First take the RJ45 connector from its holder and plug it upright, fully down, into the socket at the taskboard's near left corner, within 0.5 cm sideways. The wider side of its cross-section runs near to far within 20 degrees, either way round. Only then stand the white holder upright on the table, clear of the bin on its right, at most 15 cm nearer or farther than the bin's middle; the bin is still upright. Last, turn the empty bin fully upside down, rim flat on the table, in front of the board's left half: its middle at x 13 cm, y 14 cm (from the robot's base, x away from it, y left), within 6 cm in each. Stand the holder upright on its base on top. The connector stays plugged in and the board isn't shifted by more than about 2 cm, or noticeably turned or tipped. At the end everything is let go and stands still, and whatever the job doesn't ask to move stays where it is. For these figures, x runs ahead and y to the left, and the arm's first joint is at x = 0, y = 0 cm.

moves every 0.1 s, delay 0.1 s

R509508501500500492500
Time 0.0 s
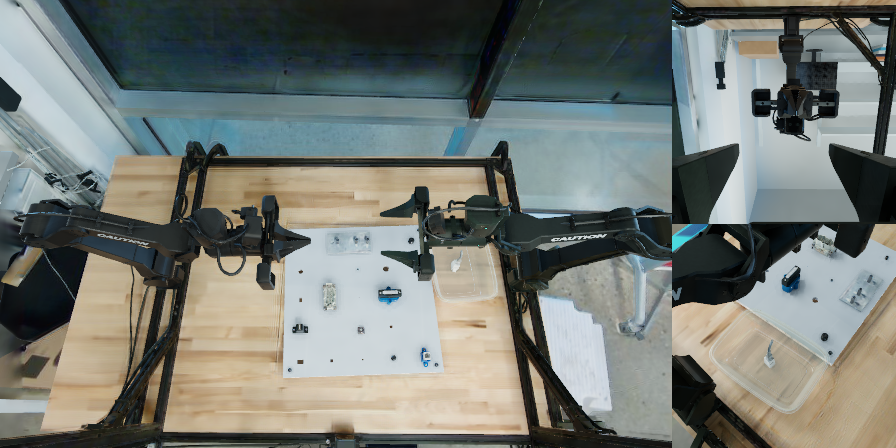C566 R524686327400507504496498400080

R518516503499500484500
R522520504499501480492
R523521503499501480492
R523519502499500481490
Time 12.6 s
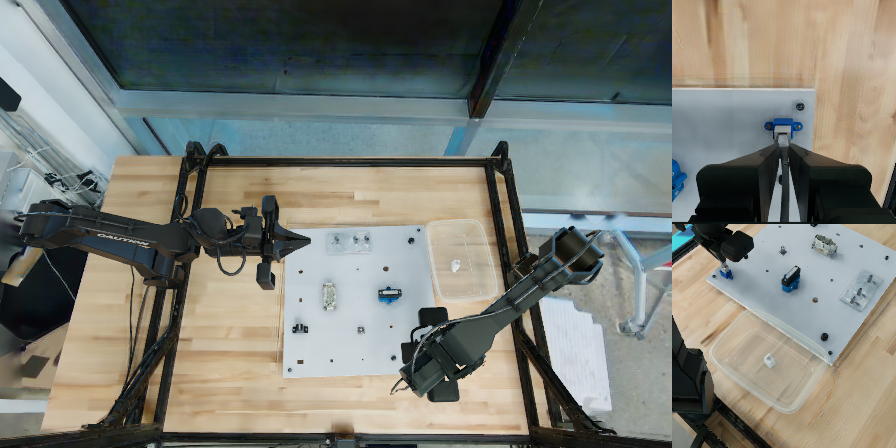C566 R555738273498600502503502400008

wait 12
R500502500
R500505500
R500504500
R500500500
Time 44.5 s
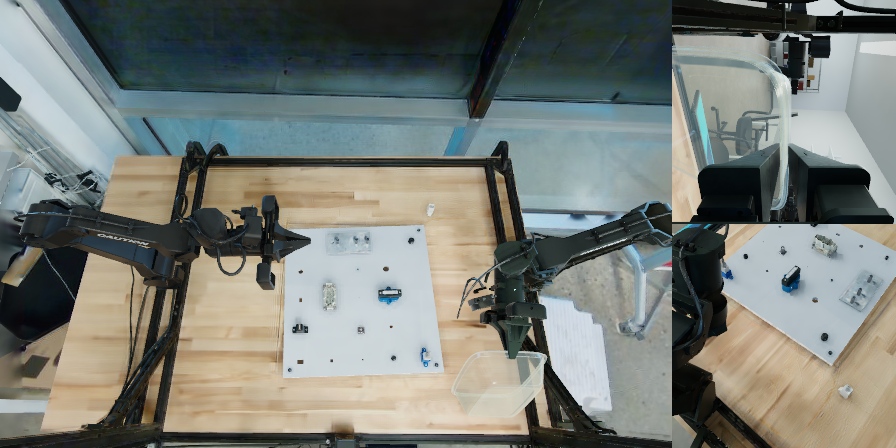C566 R589706268488511401500401489007

R500498500501499500514
R500496500501499500508
R500498504502499500512
R500500508503500500505
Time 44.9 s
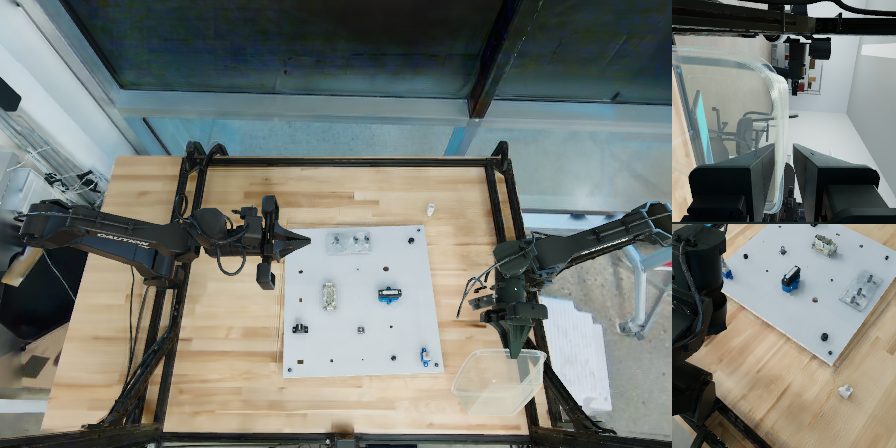C566 R589704268488512401500401488016

R499502512504501501512
R499504514505502501509
R499507517507503501513
R500509519508502501509
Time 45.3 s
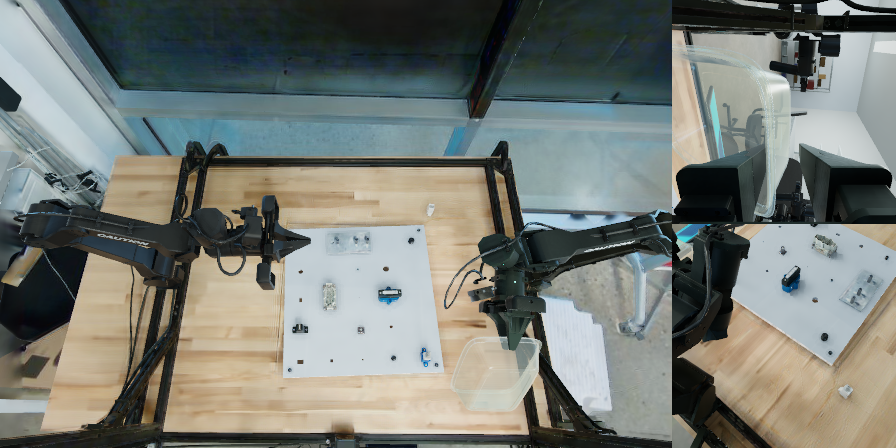C566 R588707274486520403499402480030

R500509519507502501516
R499510519507503501511
R499512519507503500517
R499513519508502501511
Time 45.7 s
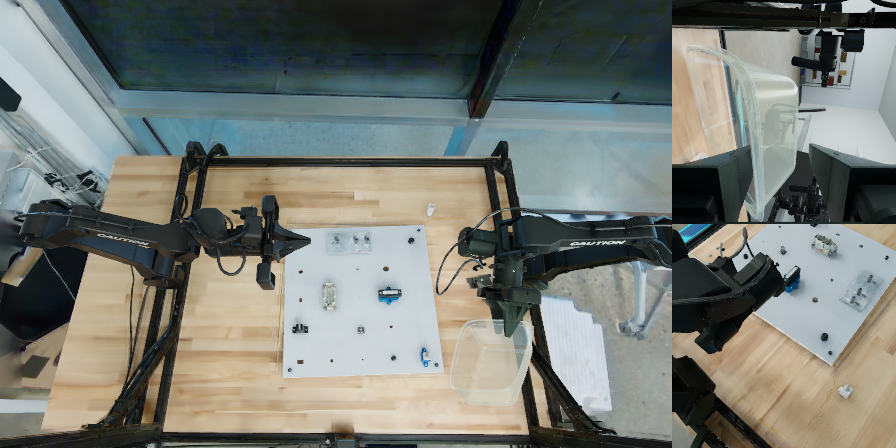C566 R589712282484530406497405470048

R499515518507502501517
R499516517507503501511
R500518515507502501517
R500519514507500500512
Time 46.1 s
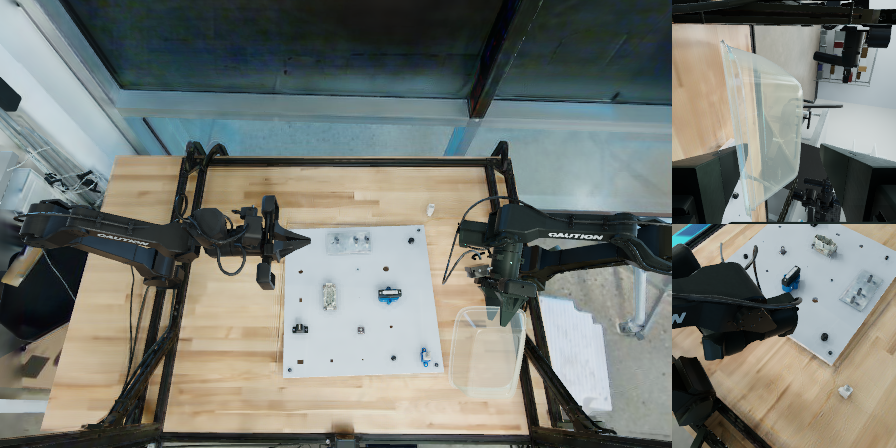C566 R589718289481539410498408461068

R500521512508499500511
R500522511510498500505
R500523509511498498500
R499523509511498498500
